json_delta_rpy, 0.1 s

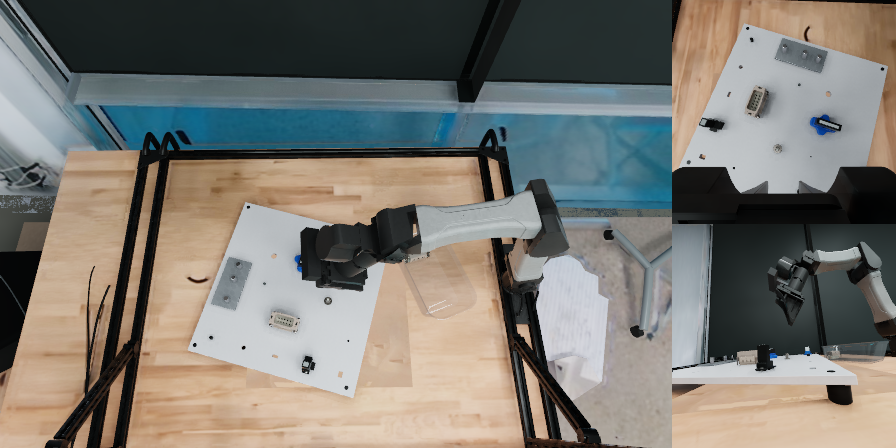R 421 33 159, 49 4 -87, 6 -100 -1, 36. Camera 447 301 1057, -1 -40 -92, -100 1 1

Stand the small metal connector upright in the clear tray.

{"arm": {"position": {"x": 4.0, "y": 2.2, "z": -5.8}, "rotation": {"roll": -0.1, "pitch": 1.4, "yaw": 0.2}}}
